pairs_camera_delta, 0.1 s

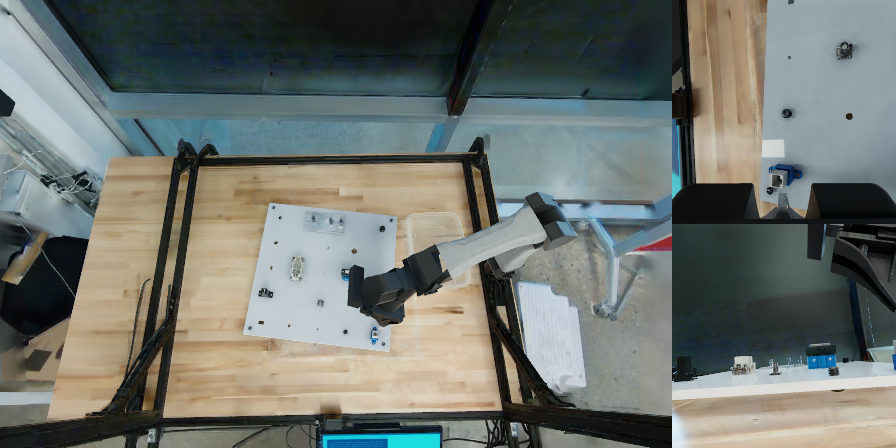R 117 239 939, -40 59 70, 7 -74 67, 6. Camera 1066, 1 -39 -92

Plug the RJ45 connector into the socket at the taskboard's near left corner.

position x=-16 y=+7 z=-4 rotation rx=-1.5 ry=-2.5 rz=+0.9 grip=-6
